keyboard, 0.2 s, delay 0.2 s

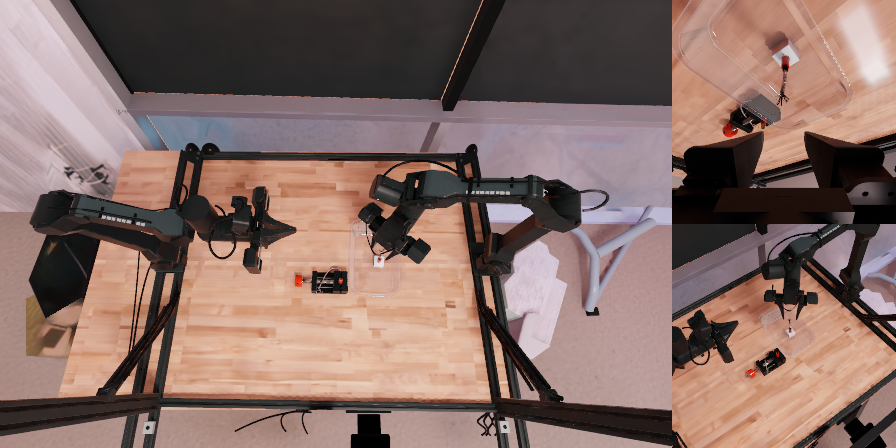R 146 883 313, -34 86 -38, 76 1 -65, 42. Camera 1024, 3 92 40, 100 -3 0

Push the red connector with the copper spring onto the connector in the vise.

> f26 w1 x1
